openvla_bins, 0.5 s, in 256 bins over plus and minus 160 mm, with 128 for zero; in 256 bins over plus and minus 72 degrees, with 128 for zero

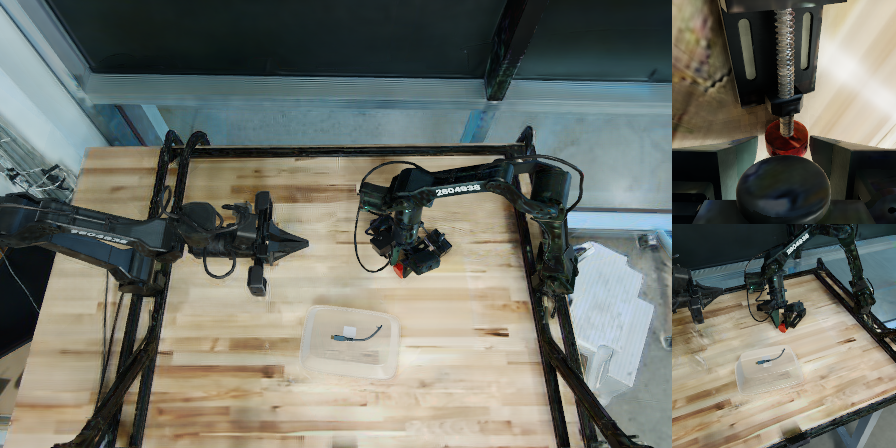R 148 100 1059, -4 80 60, 51 53 -68, 44. Camera 1030, -2 -43 -90

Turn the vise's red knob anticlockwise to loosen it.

133 134 126 193 89 146 140
